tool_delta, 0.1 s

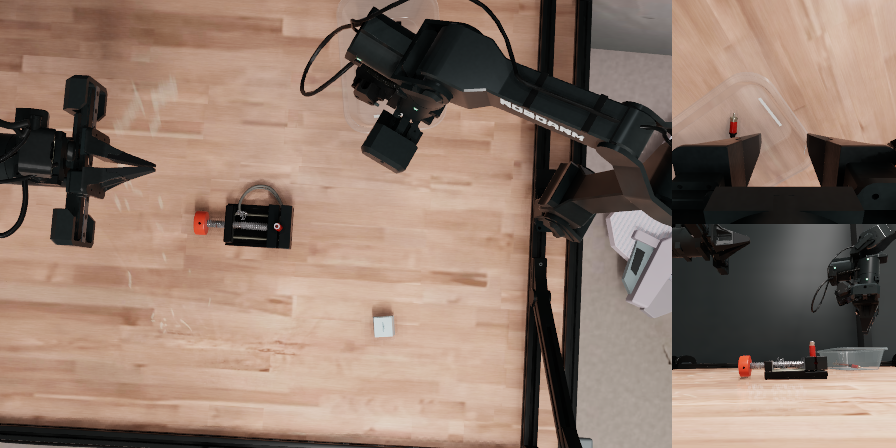R 93 944 224, -12 99 1, -49 -5 -87, 41. Camera 1054, 0 100 8, 100 0 0

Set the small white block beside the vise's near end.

R513524501497494494501
